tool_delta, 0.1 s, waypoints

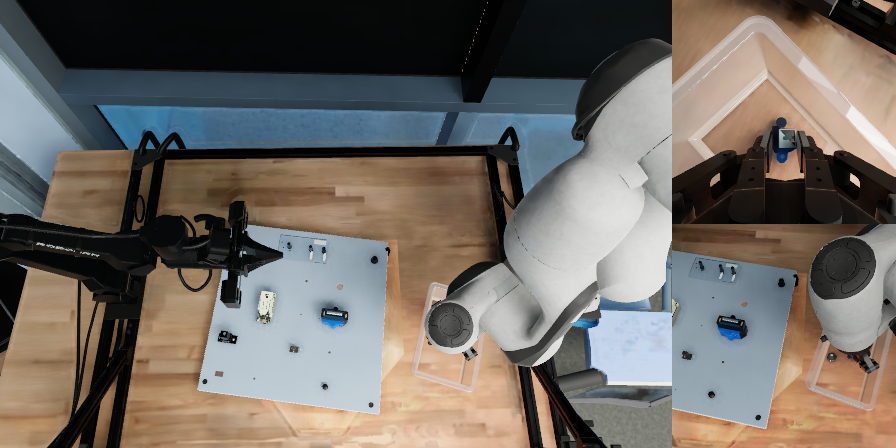R 271 1044 198, 27 95 15, 50 0 -86, 22. Camera 1070, 1 92 40, 100 -1 0

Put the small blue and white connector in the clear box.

R499500500500500499515
